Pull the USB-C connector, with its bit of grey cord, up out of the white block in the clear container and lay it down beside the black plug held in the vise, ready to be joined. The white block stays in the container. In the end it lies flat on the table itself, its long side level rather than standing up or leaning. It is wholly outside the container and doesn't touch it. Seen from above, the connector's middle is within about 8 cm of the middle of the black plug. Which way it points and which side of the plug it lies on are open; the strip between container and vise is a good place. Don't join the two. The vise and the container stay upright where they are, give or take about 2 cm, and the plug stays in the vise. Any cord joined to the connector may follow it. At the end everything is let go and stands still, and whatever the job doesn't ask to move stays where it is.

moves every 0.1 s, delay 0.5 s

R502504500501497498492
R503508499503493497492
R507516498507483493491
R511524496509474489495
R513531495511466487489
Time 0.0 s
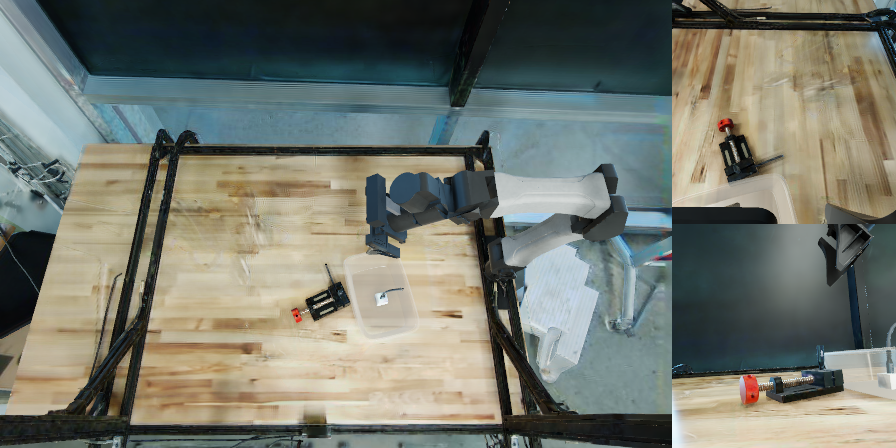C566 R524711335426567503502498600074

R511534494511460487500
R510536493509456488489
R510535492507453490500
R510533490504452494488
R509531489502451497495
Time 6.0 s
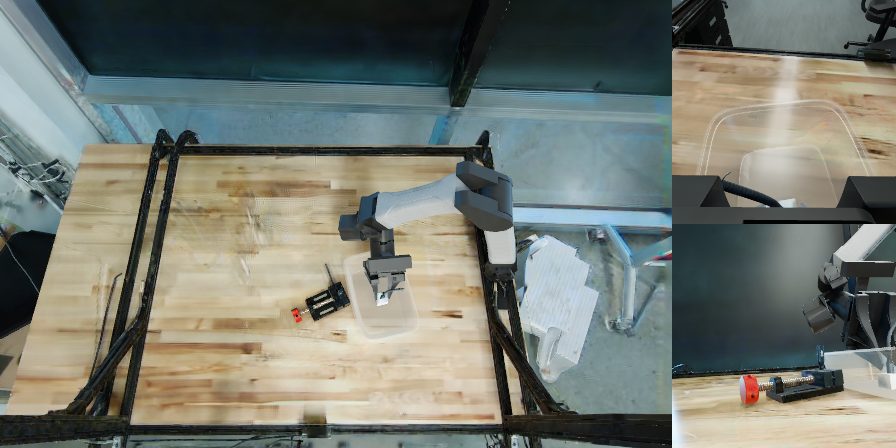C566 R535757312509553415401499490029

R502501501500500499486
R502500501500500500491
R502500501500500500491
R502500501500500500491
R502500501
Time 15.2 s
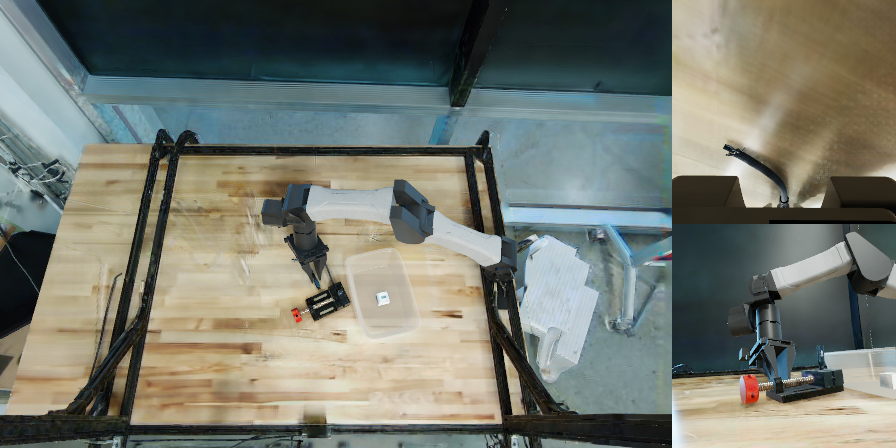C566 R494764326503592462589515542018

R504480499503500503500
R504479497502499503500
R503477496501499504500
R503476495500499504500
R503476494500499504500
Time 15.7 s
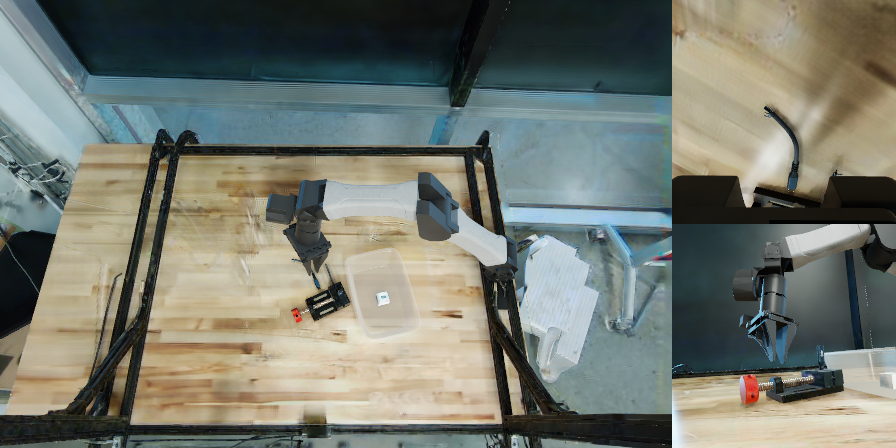C566 R493754328488597479586520546018

R502478495500499504500
R502484496
R502493498
R503501499
R502504499
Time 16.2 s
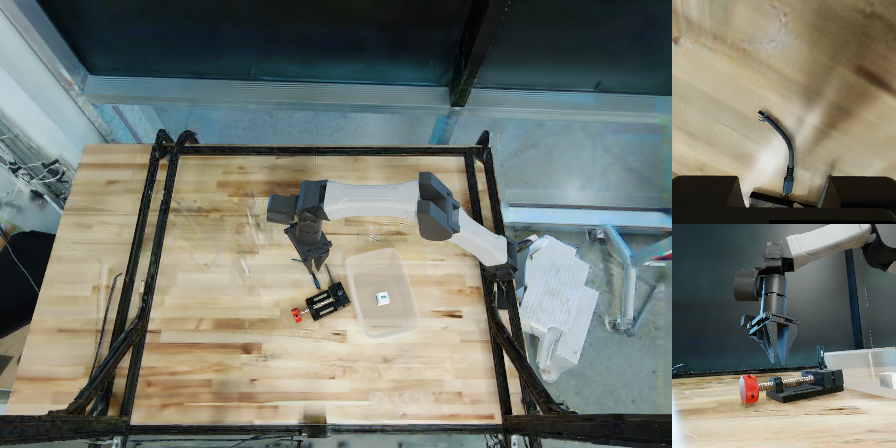C566 R493754328488598481587519546018

R501503500
hold
hold
hold
hold
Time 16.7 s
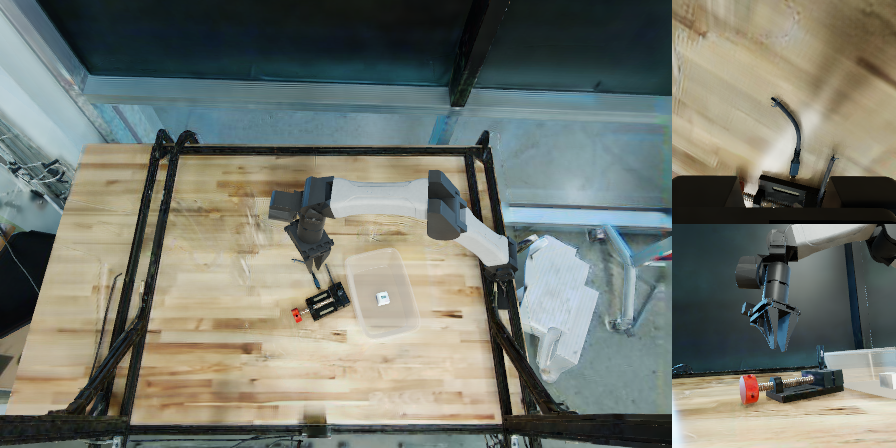C566 R493748327485597482585522547018

hold
hold
hold
hold
hold
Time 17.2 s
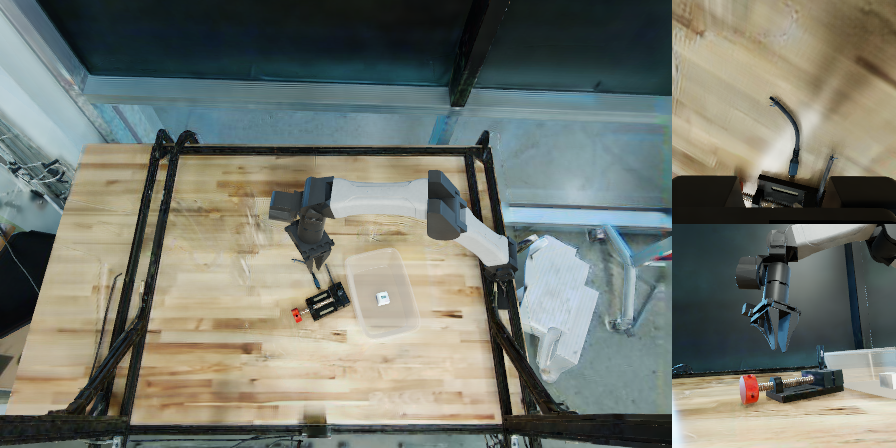C566 R493748327485597482585522547018

hold
hold
hold
hold
hold
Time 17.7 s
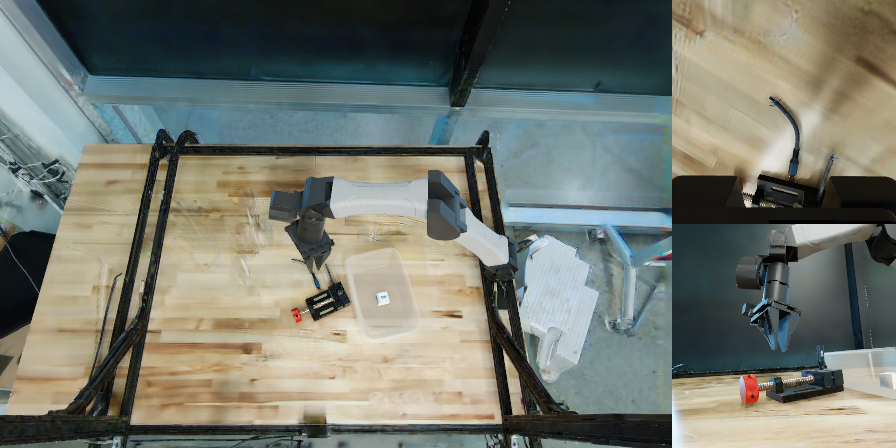C566 R493748327485597482585522547018

hold
hold
hold
hold
hold
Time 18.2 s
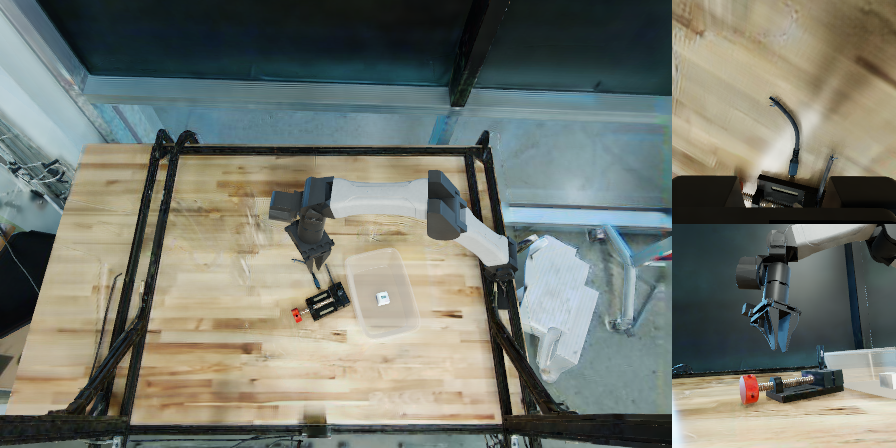C566 R493748327485597482585522547018

done
